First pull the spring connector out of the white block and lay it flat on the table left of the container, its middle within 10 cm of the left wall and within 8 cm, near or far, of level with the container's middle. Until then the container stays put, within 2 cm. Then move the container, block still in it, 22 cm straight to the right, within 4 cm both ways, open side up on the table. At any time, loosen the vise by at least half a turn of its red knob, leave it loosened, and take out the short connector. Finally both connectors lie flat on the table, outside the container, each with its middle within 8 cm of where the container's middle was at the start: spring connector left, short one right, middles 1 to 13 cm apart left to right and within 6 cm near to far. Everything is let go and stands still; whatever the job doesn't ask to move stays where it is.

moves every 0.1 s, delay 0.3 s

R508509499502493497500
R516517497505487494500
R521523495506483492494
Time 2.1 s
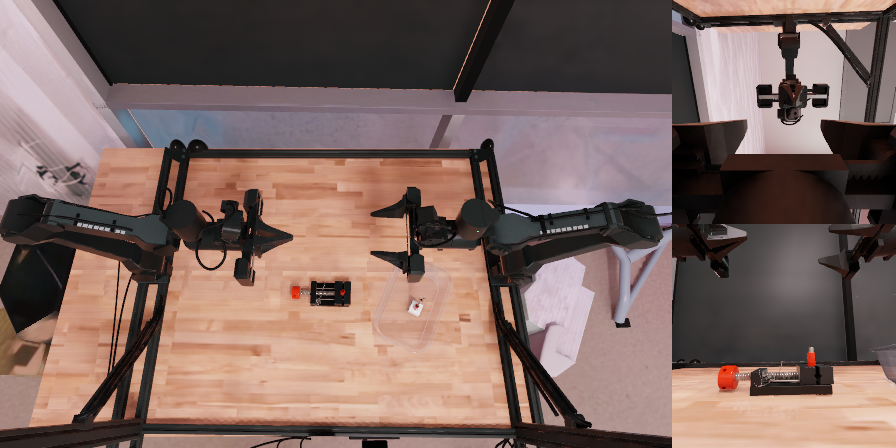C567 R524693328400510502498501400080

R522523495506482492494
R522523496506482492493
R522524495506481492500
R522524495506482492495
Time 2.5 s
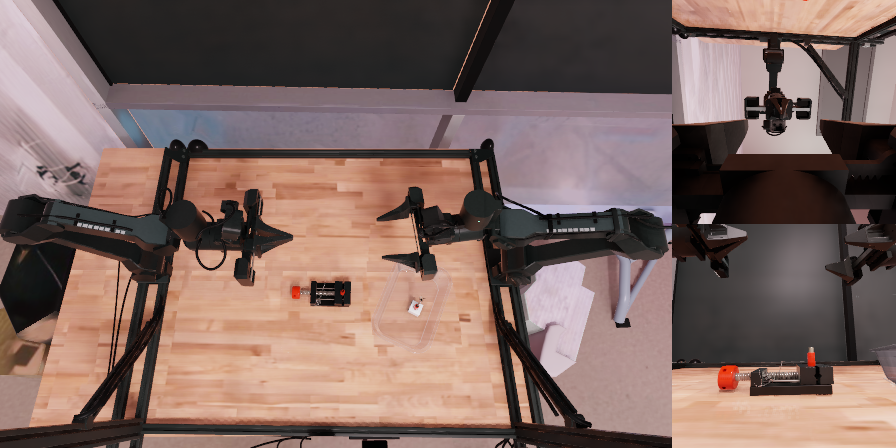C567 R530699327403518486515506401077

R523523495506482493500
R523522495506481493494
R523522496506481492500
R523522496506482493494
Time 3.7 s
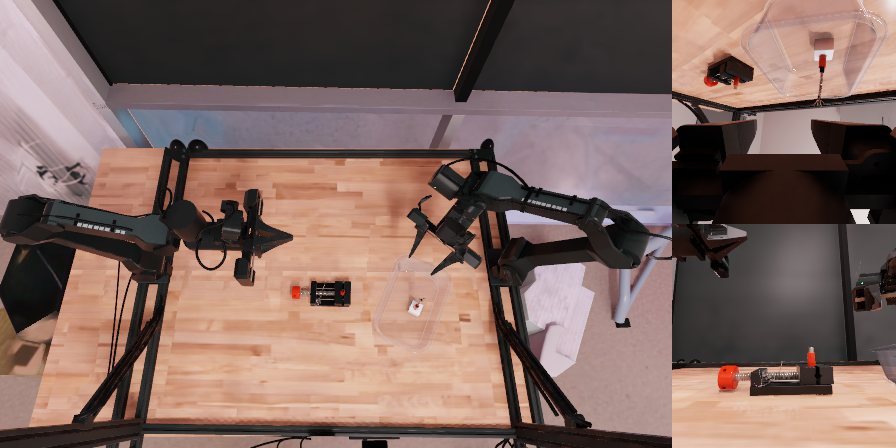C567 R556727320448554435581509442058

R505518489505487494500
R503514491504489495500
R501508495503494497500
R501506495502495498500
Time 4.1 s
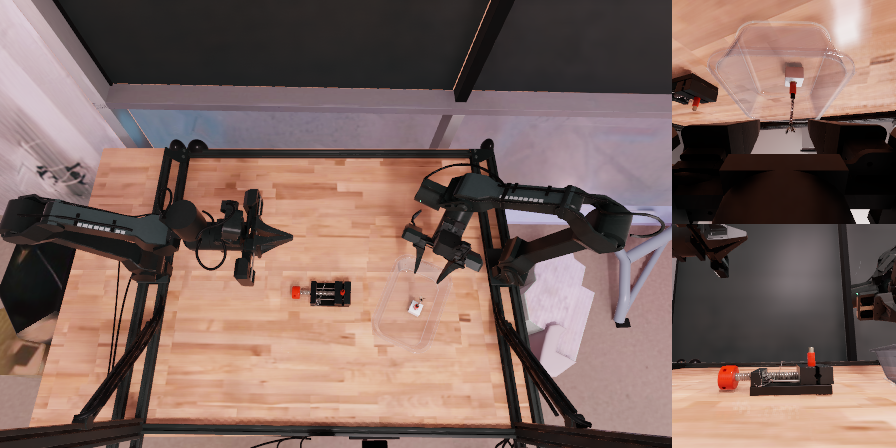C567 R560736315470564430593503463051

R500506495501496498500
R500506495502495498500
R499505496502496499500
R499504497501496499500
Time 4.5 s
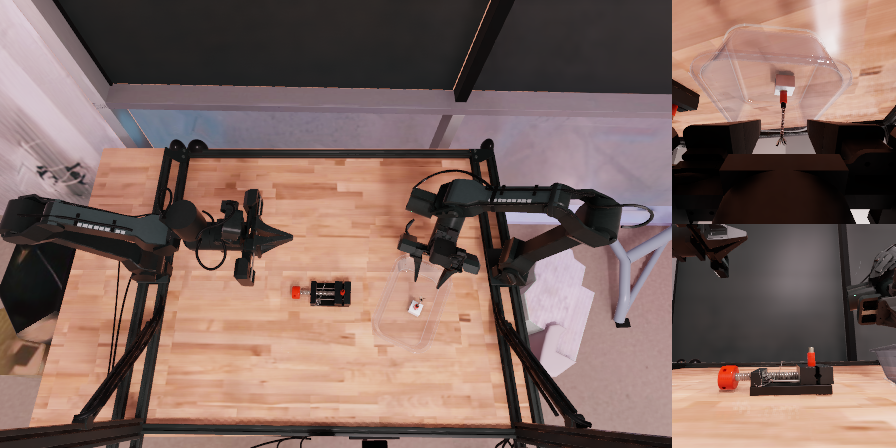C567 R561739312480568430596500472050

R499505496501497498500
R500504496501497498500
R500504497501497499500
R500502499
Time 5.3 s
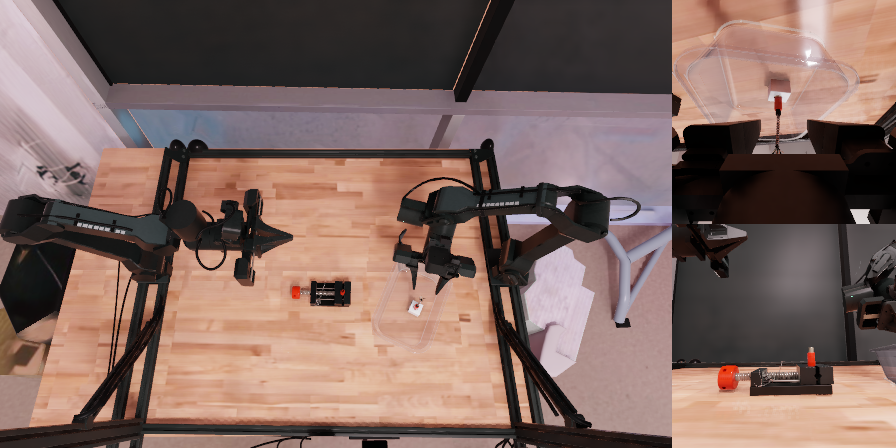C567 R561742310488571430598497481050

R494516487501499501492
R493520484501499501490
R494520484501499502494
R495515487501499502494
R498512489
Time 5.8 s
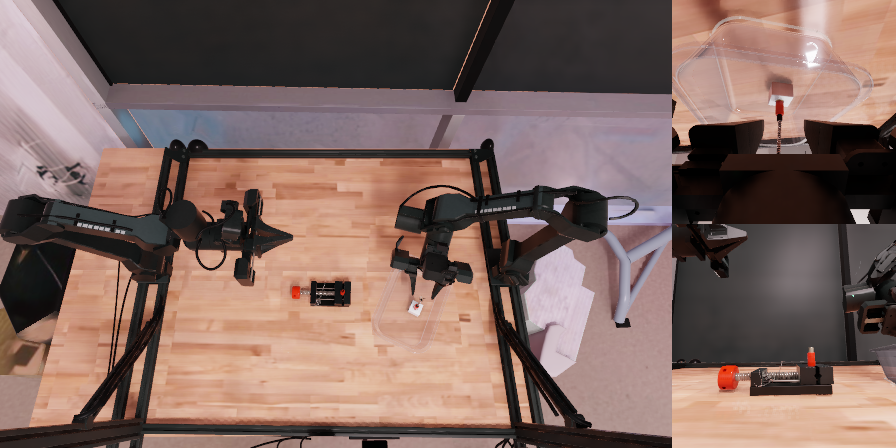C567 R559746306489571431598498482042

R499506495500501500463
R501503498500500499465
R500500500500500500478
R499499500500500500491
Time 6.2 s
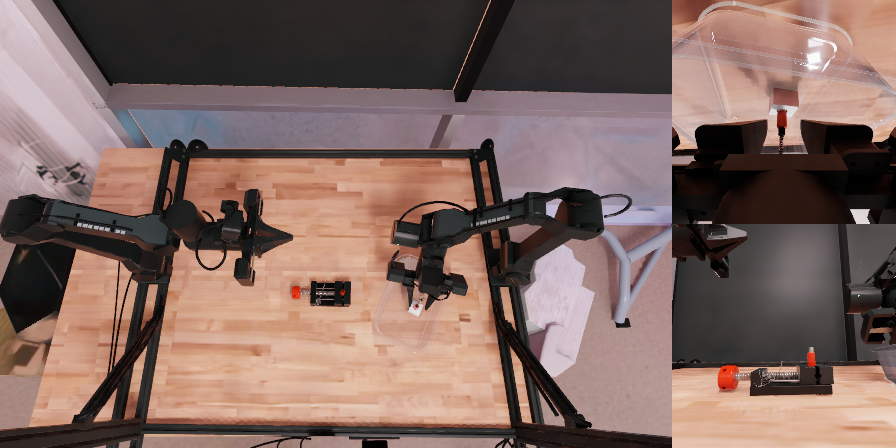C567 R558752302488572431599500483029

R499500500500500500491
R499500500500500500491
R500494500
R499487501
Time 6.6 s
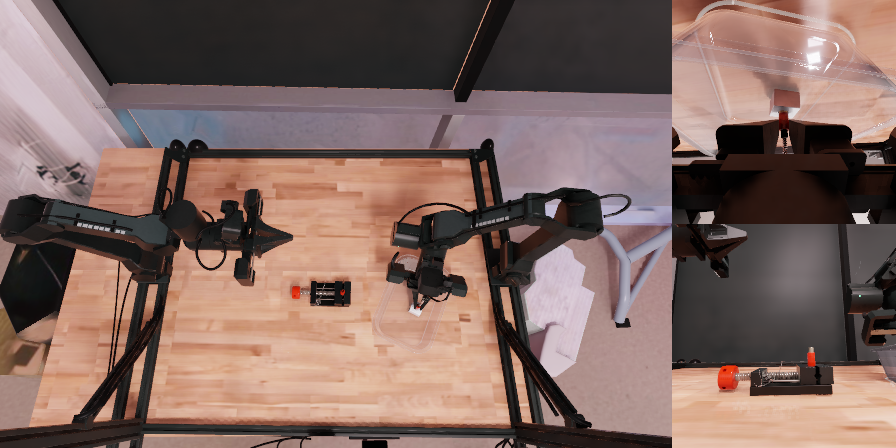C567 R558752301488572431598499482010

R499479501
R500475500
R500473500
R500473500
R499484500
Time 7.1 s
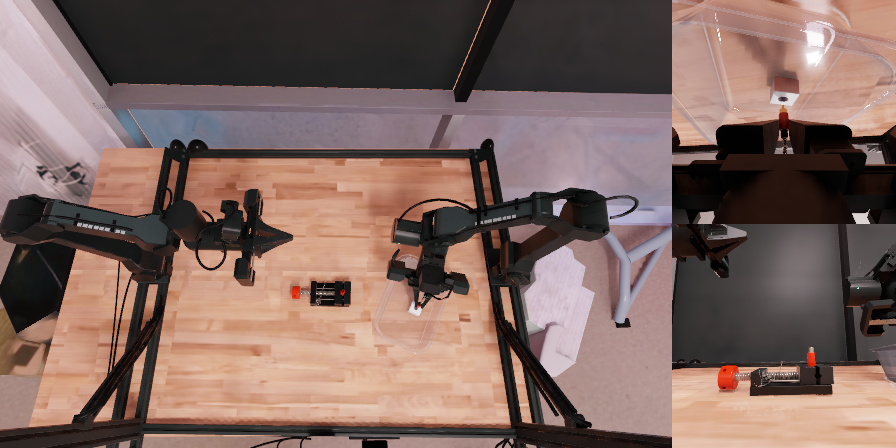C567 R557747301488572431598499482010

R499494500
hold
hold
hold
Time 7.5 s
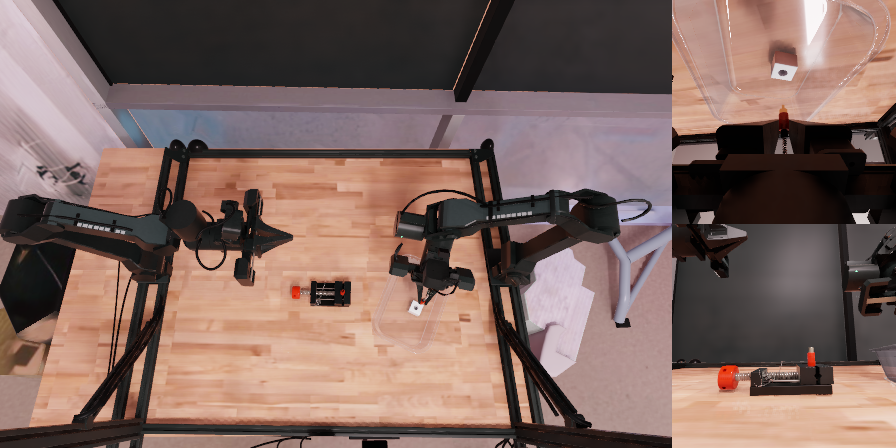C567 R557738301489572431598499482010

R497498493506496503491
R494495486512492505491
R491494482515490507491
R491497482516490507491
R492500482516490506491
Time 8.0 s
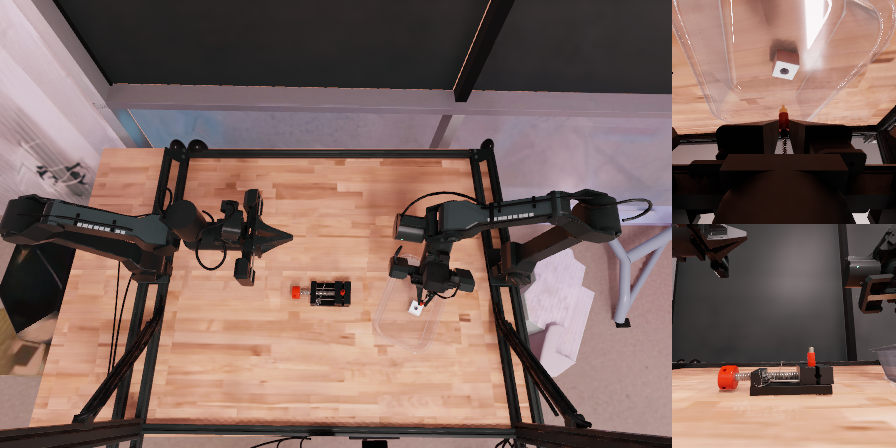C567 R556738300490575435599502486010

R491500481515490506491
R491500481515490506491
R491500481516490507491
R491500482516490507491
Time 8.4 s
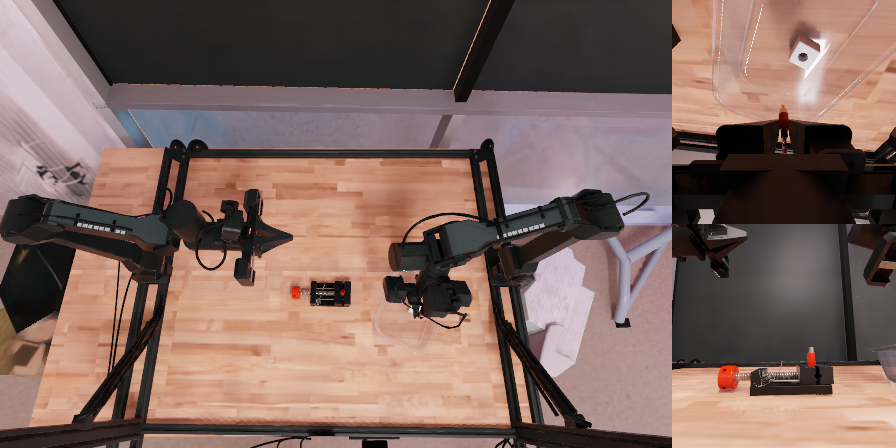C567 R553737292491587451599511503010

R491501482516490506491
R491501482516490506491
R491499481515490507491
R492500481515490507491
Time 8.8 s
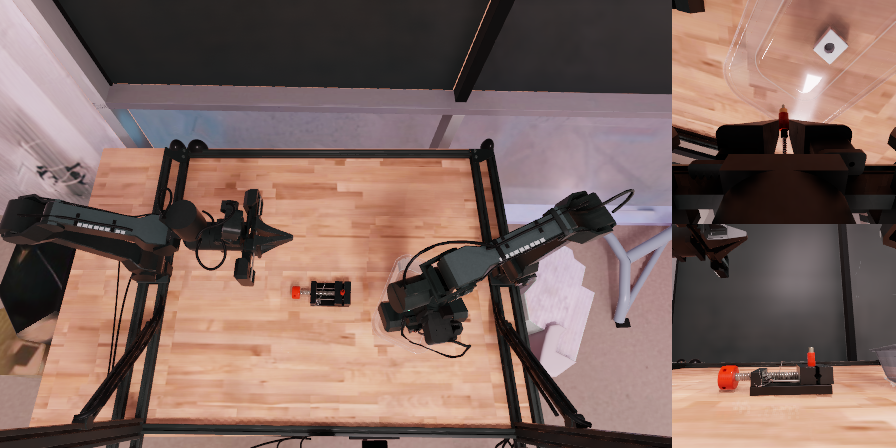C567 R549737285489595470596517520010

R491500482515490506491
R491502484516490506491
R492503485516489506491
R493506488516490507491
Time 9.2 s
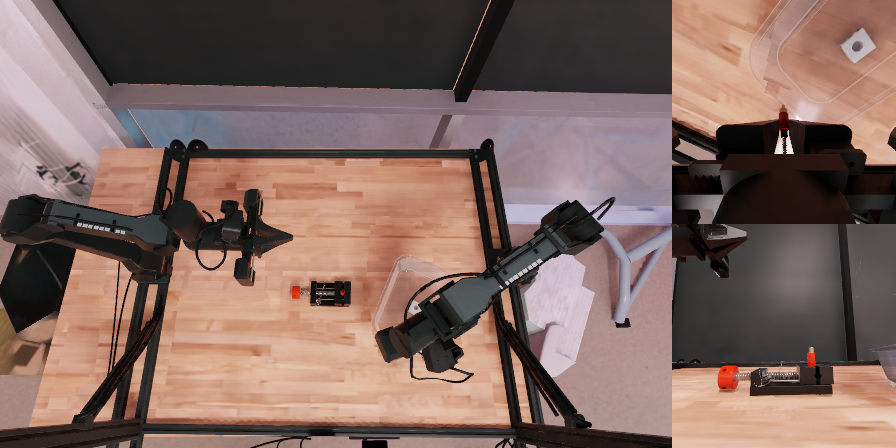C567 R546737277484598489591519538010

R493507489515490507491
R494509491515490506491
R494511493516490506491
R496515496516489506491
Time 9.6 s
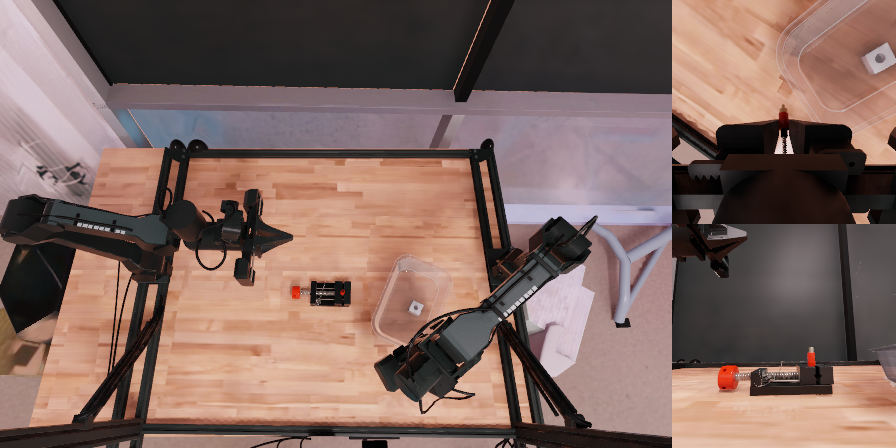C567 R543739271477597508582515555010

R496517498516489507491
R497520501516490507491
R498521502516490507491
R498519502514491505491
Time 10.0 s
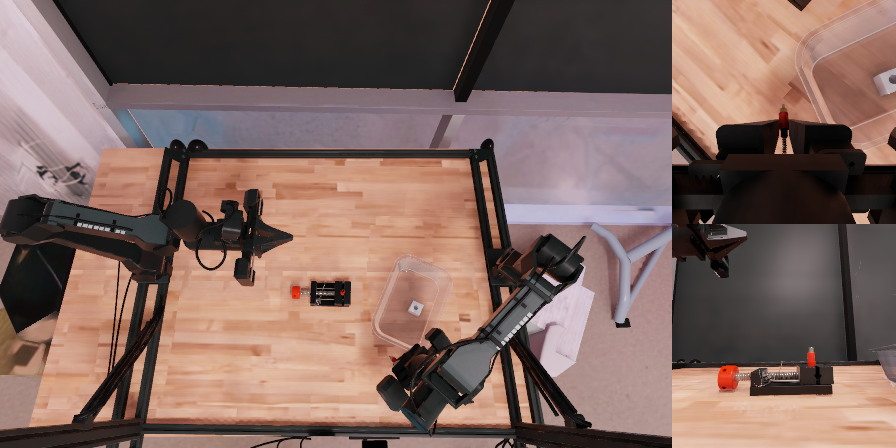C567 R541744269467591525572508569010

R499517502511493504491
R499514501508495503491
R499511501504497502491
R499509500
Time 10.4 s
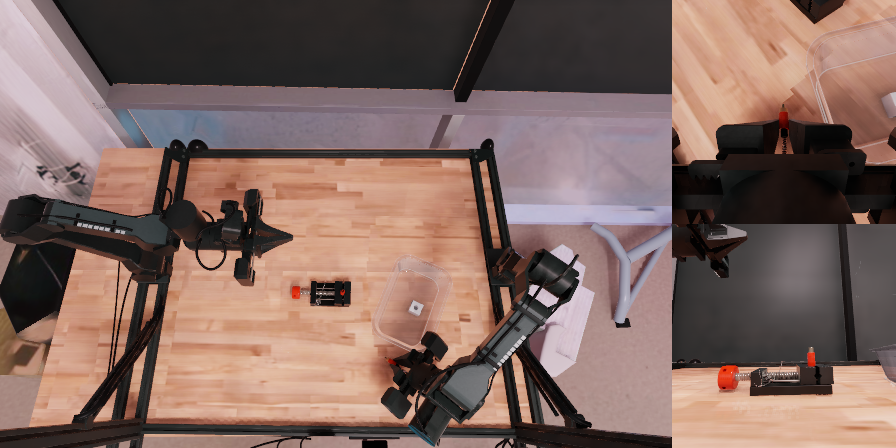C567 R540752269456582537562498579010

R500508500
R500507500
R500506501
R500506500
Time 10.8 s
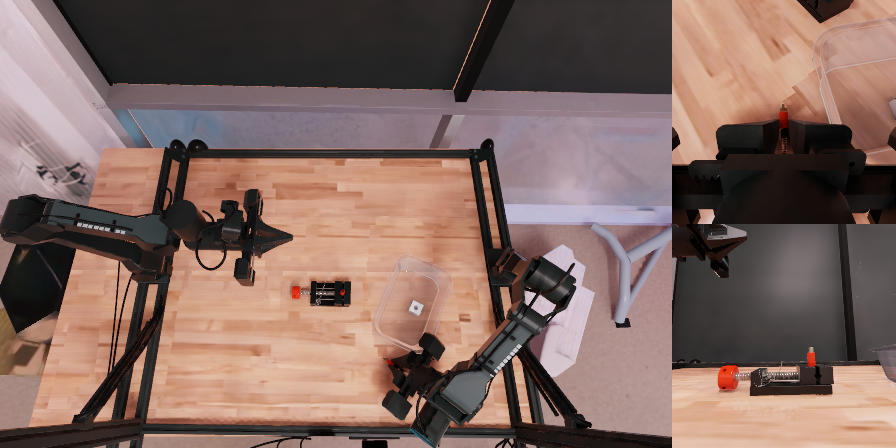C567 R540756269453579539559495581010

R500506500
R500504500
R500502501
hold
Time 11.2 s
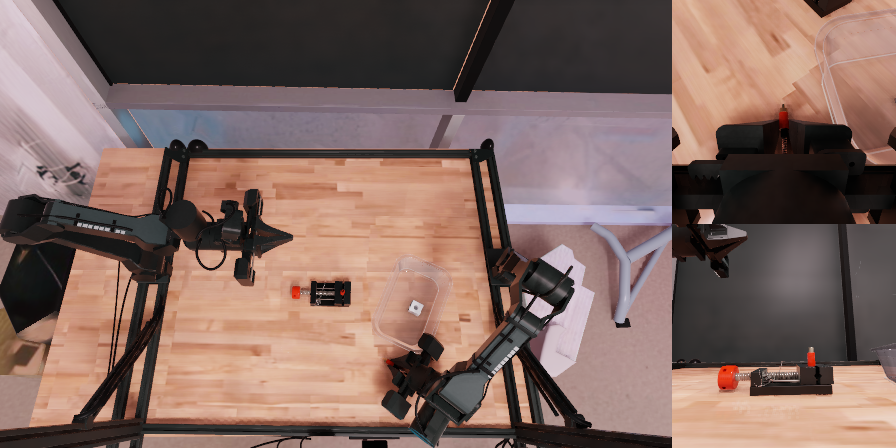C567 R540759269453579539559495581010

hold
hold
hold
R500501500500500500514
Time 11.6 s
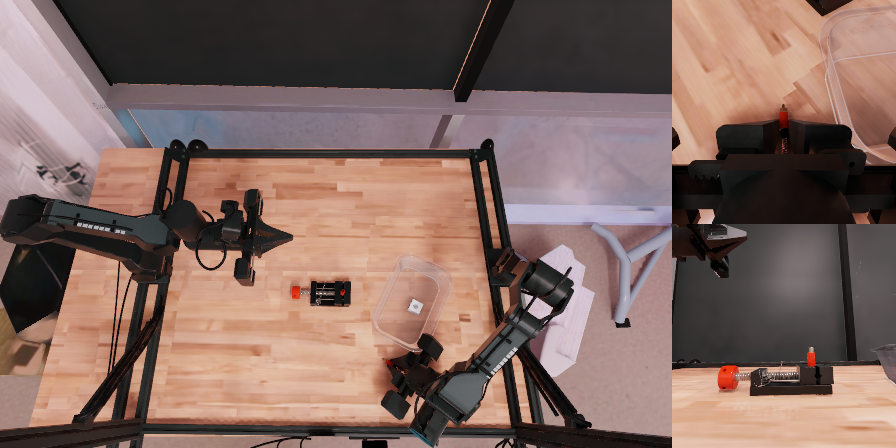C567 R540759269452579539559495581010

R500500500500500500512
R500500500500500500510
hold
hold
hold
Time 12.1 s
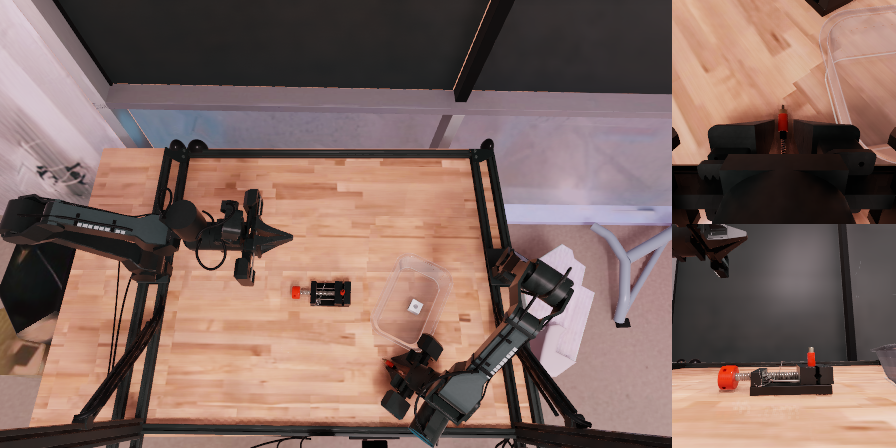C567 R540759270452578540559495581020

R501490501499502498507
R501478501498503497507
R501471502494508494509
R502470502491512491506
R503472503489514490508
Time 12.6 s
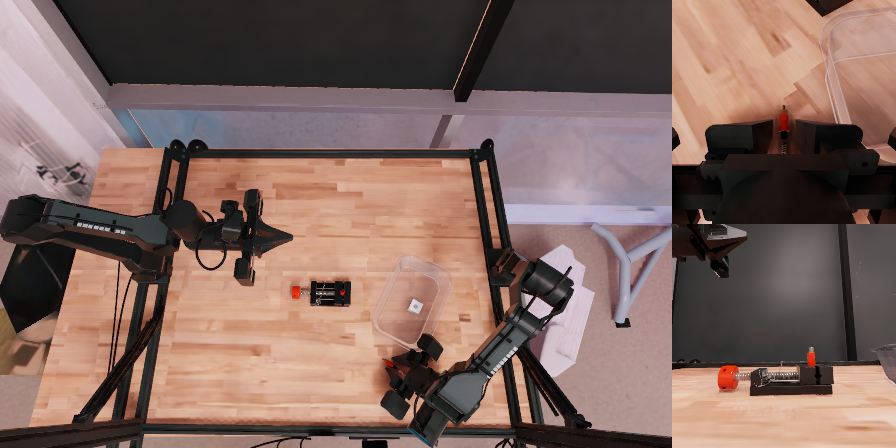C567 R540757270454580539560495580025

R504473505490513490506
R505479509490514491507
R507482511491515492505
R509488515492517495500
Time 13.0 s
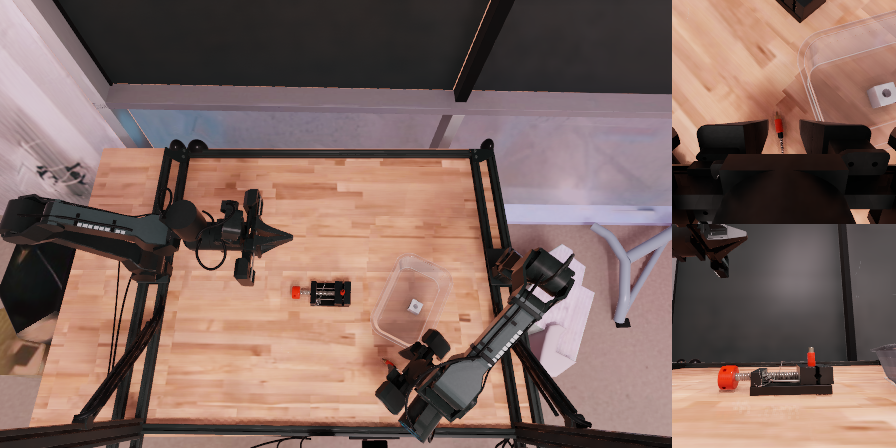C567 R541746271470589536571496570035

R510491518493519498500
R511496522494519499500
R511498523494519499500
R512499523494519499500
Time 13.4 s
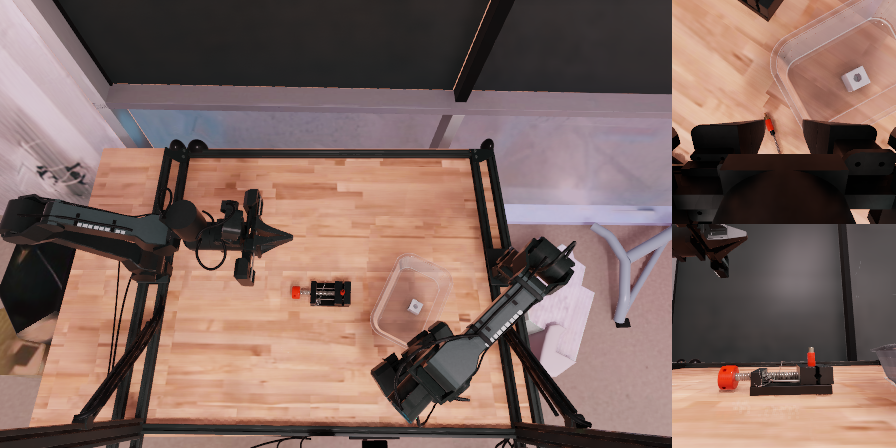C567 R543740276485595529584497554040

R512499523493519500500
R512500524493519500500
R511500523494519499500
R512499523494519499505
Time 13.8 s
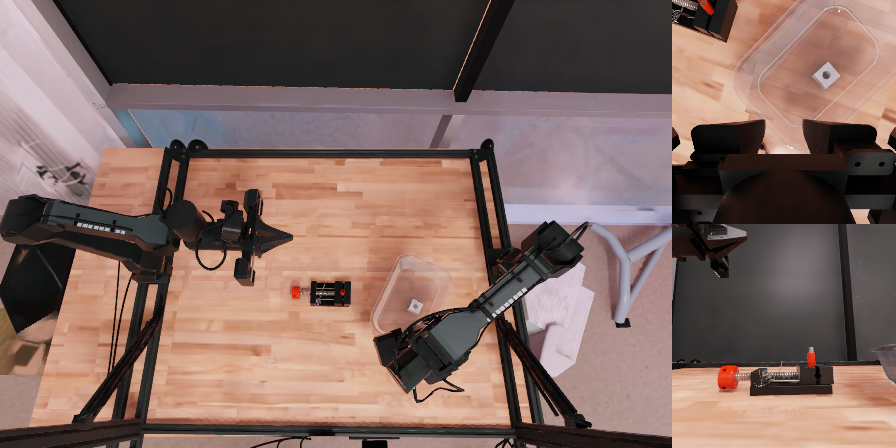C567 R548739285493597524596499529040

R512499523494519499505
R512501522494519499500
R509503520494518500500
R506502512496511500500
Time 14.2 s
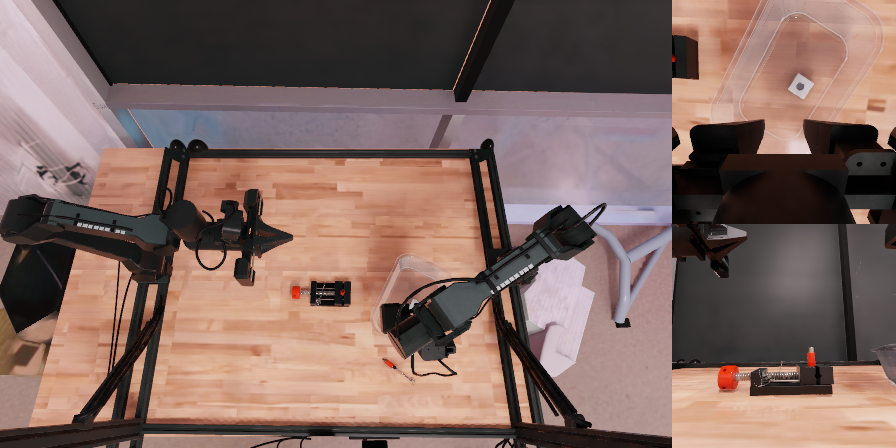C567 R553739295499599517600500503043

R504504509496511500500
R504506508496512500500
R505507509496512499500
R503506505497509500500
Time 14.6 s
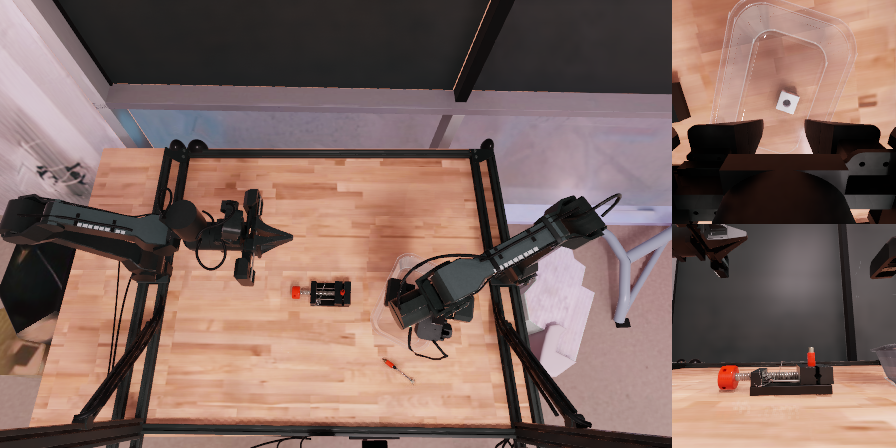C567 R556739302502599510598499482045

R502506503498507500500
R500506501498506500500
R500506501498505500500
R500506501498505500500
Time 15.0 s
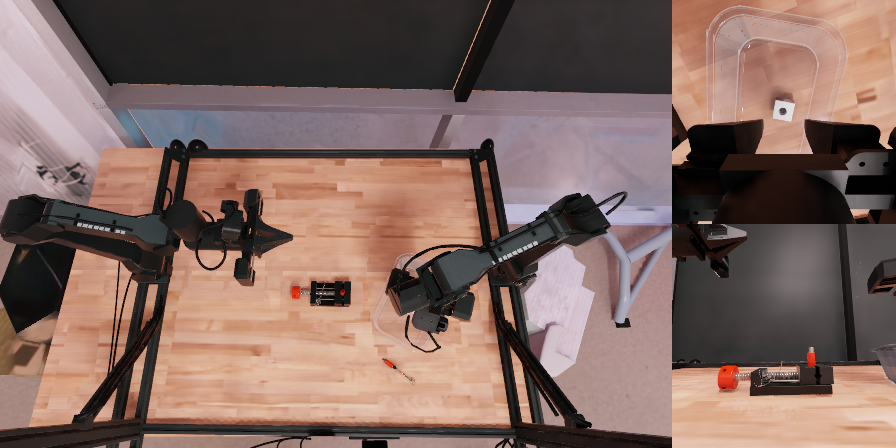C567 R558742304504600505595498468045

R501506501499505500500
R501504502499504500500
hold
hold
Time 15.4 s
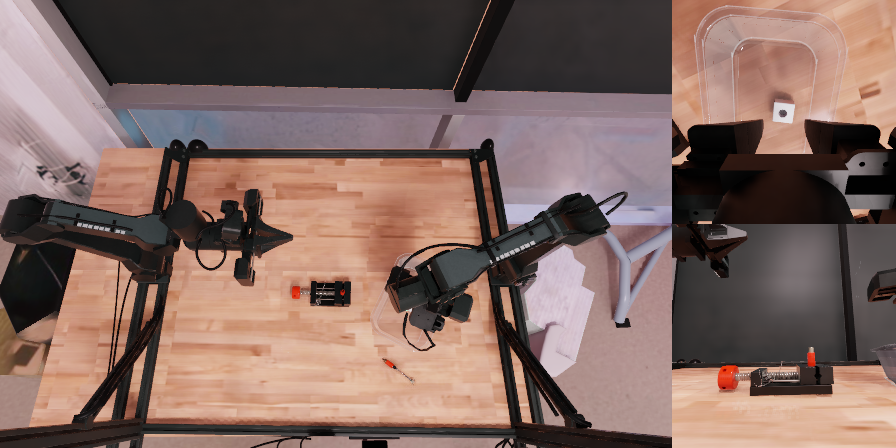C567 R558745305504600502592497462045

hold
hold
R500511499
R499521499
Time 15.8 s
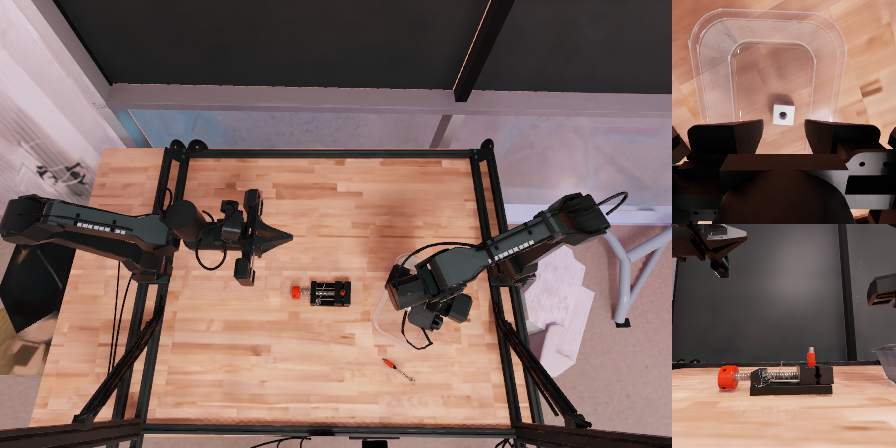C567 R558745305504600501591497459045

R500517499
R500514499
R499515499
R499517500500501499500
R499509500
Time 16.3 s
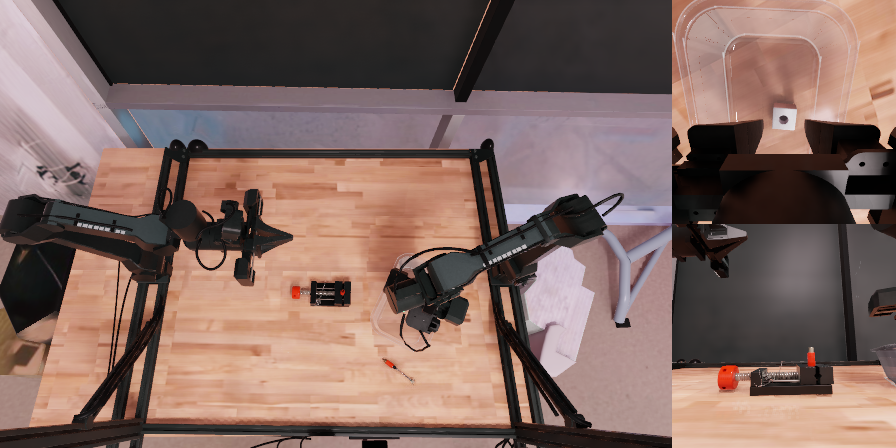C567 R558751305504600501591497459045

R501507499
R500508500
R500509500
R500505500
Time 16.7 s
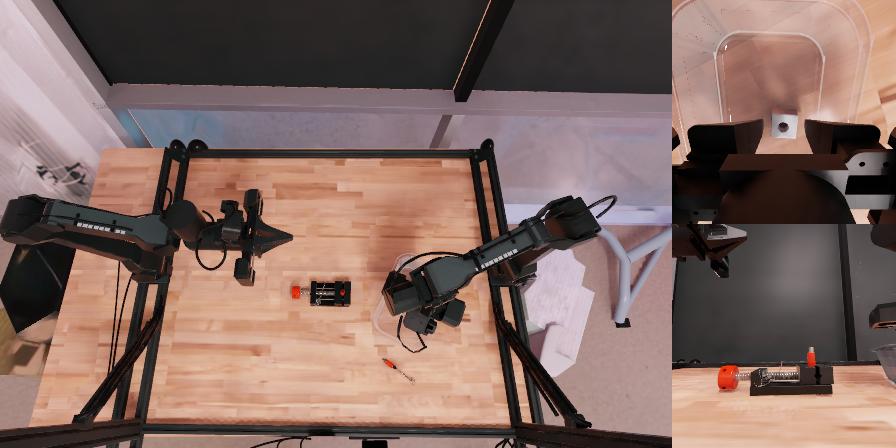C567 R558756305504600501591496459045

R500502500500500500466
R500501500500500500466
R501501500500500500477
R500500500500500500482
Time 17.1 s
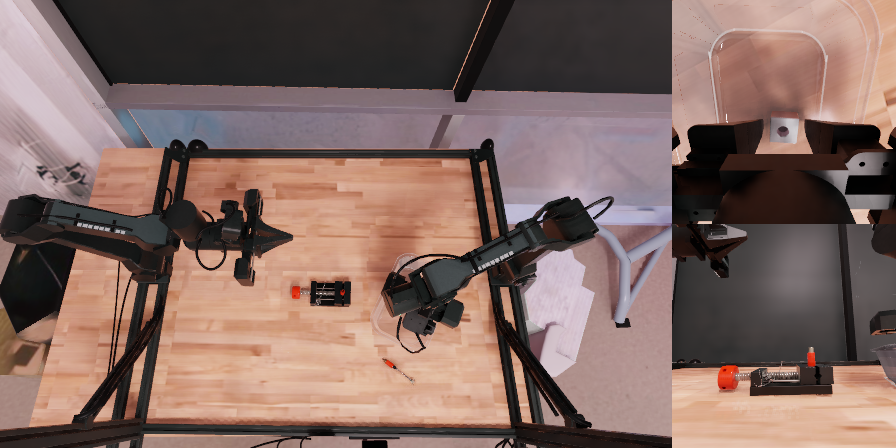C567 R558758305504600501591496459039

R500500500501500500482
R500500500500500500482
R500495500
R501490500
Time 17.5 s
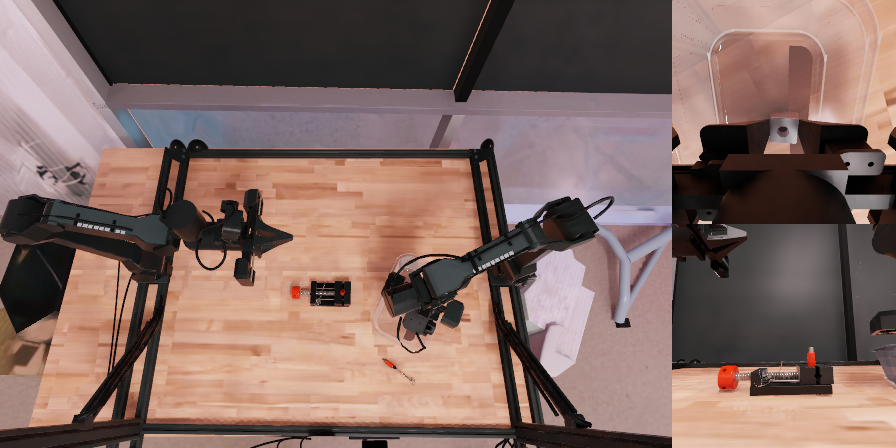C567 R558758305504600501591497459029

R499492500
R499497500
hold
hold
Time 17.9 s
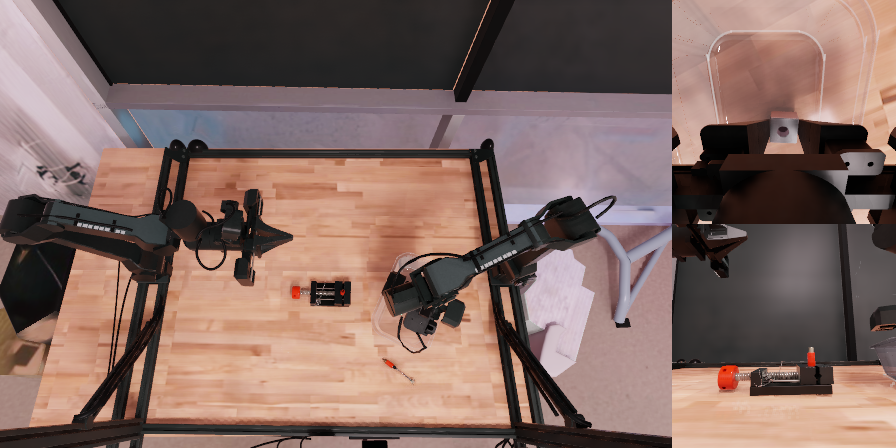C567 R558756305504600501591496459029

hold
R499500512
R499500525
R499500534
R500500536
R499500535
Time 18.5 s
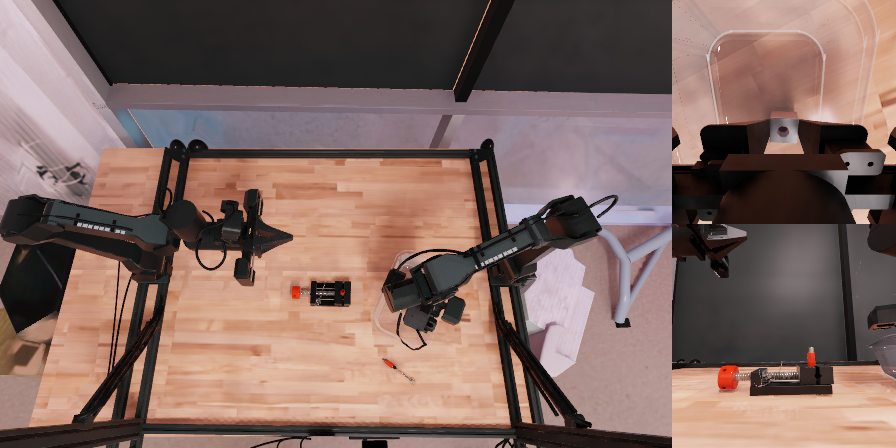C567 R558756308504600500591496459029

R500500535
R500500536
R500500534
R500500534
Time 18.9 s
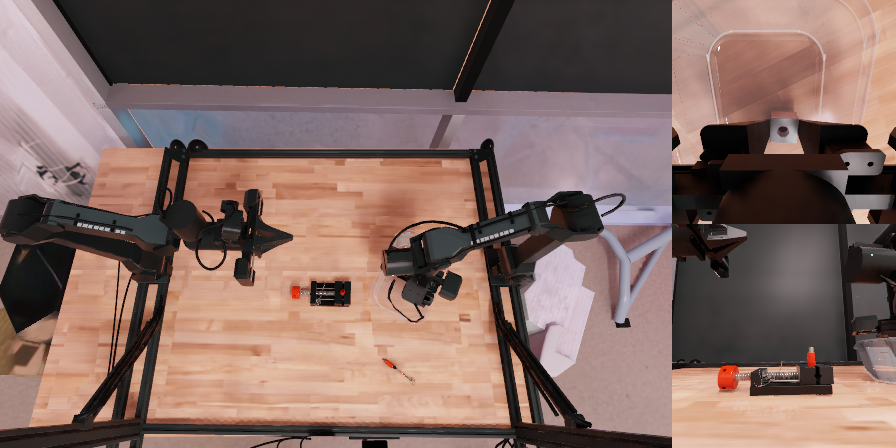C567 R558756322504600500591496459029

R499500536
R499500535
R499500532
R500500529
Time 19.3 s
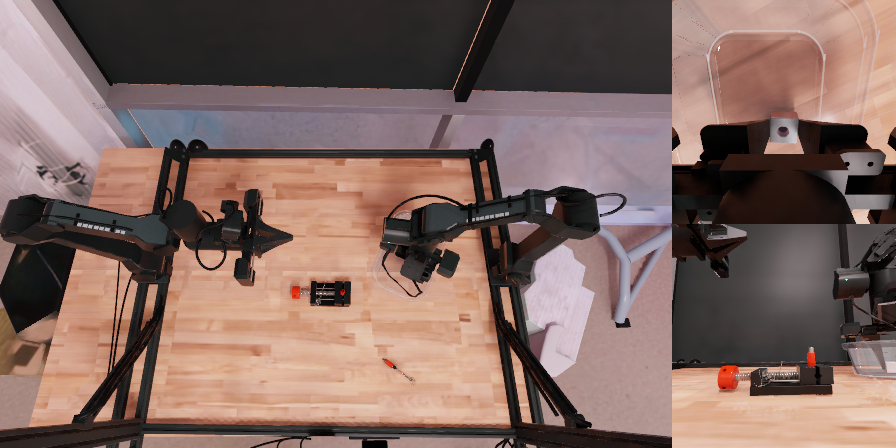C567 R559756335504600500591496459029

R500500525
R499500520
R500500514
R500500512
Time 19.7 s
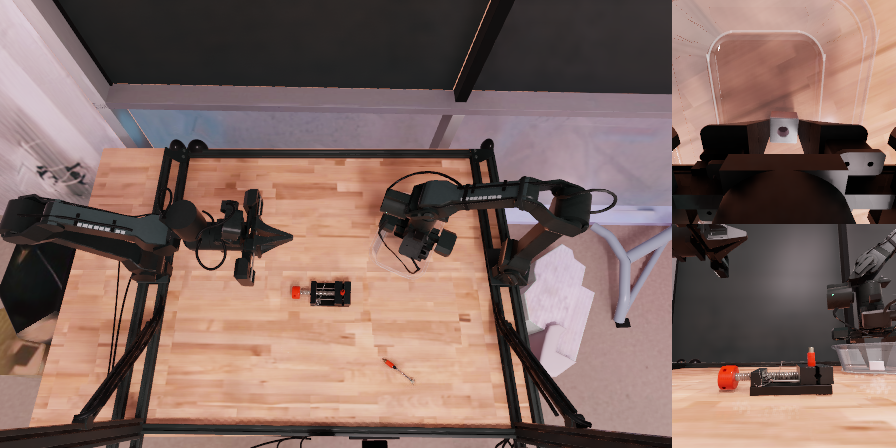C567 R559756348504600500591496459029

R500500510
R499500509
R500500507
R500500506
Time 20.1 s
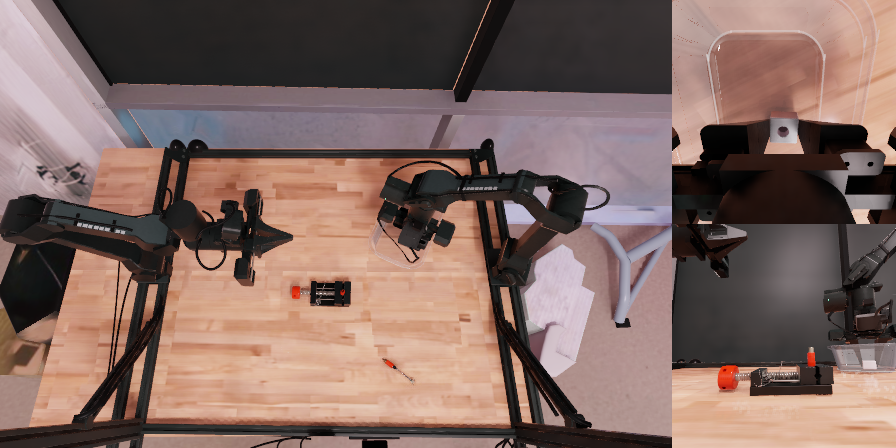C567 R558756354504600500591496459029

R500500506
R500500506
R500500506
R500500503
